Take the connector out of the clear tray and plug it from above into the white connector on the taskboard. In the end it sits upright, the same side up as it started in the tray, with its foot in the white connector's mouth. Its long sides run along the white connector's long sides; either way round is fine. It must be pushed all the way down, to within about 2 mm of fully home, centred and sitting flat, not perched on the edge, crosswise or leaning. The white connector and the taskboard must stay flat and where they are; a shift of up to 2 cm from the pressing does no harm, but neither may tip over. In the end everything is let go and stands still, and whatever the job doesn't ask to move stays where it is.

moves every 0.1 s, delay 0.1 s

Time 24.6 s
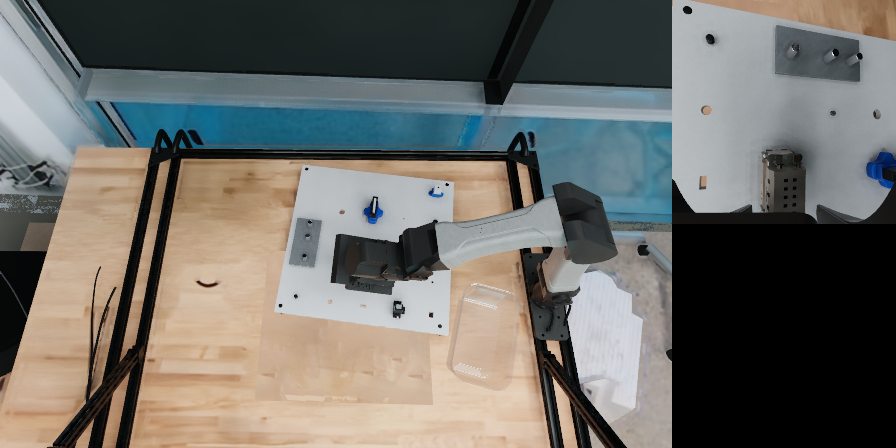C565 R520739336461587530511472596056

R521458491
R516470495
R513478497
R508481497501502502500
R506480497501502503500
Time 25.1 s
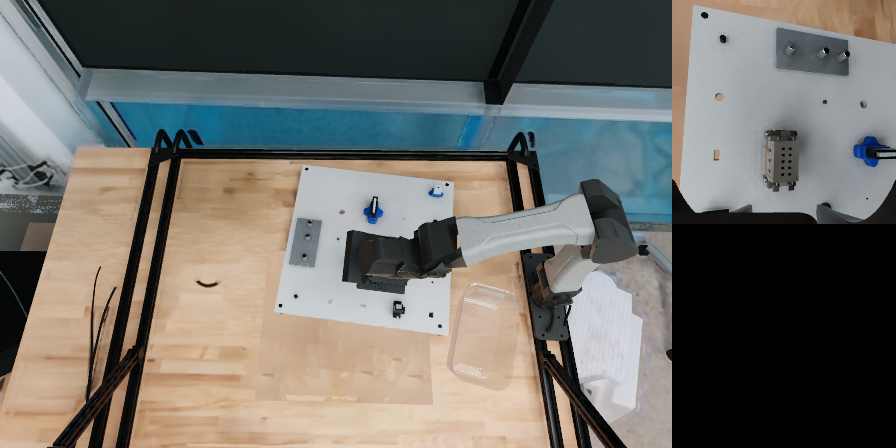C565 R524731334461587529510473596056

R504480497501502503500
R504480497501502503500
R502481498501502504500
R502487500501501503500
R502494501
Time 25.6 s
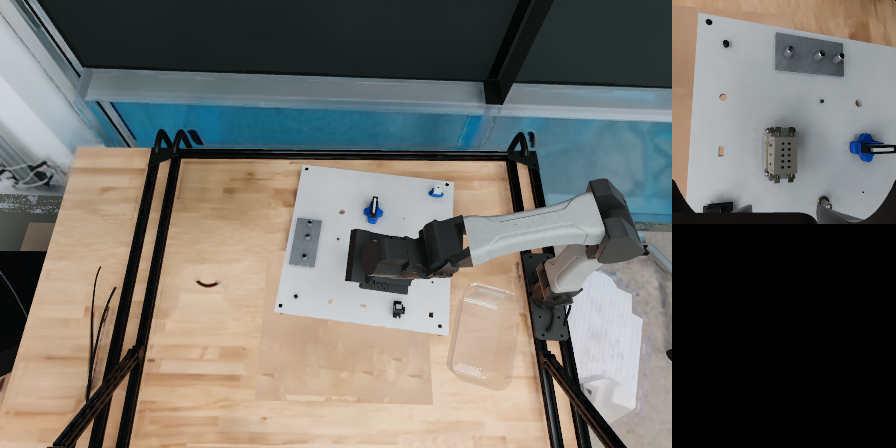C565 R525727333459586529512473596056

hold
R500503500
R499503500
R498502500
R498502500
R498502500
R499503500
R499503500
R499503500
R499503500
R499503500
R499503500
R499503500
R499503500
R499502500
R499502499
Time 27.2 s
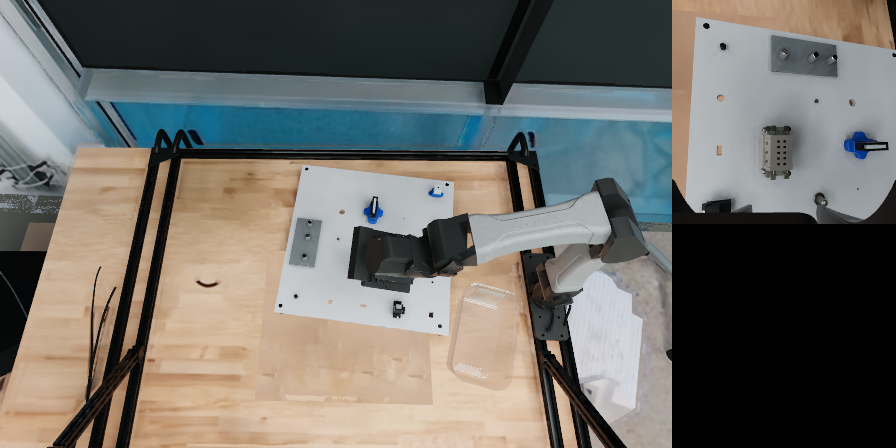C565 R526726333459586530513472595056

hold
hold
hold
hold
hold
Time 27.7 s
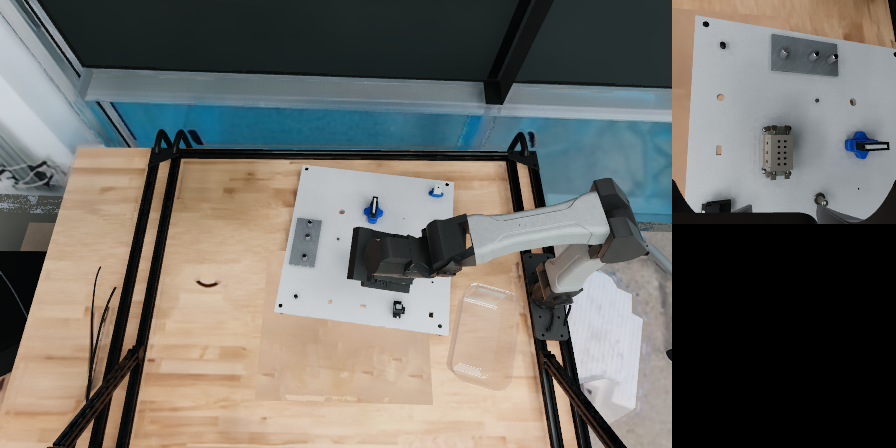C565 R526726333459586530513472595056

done
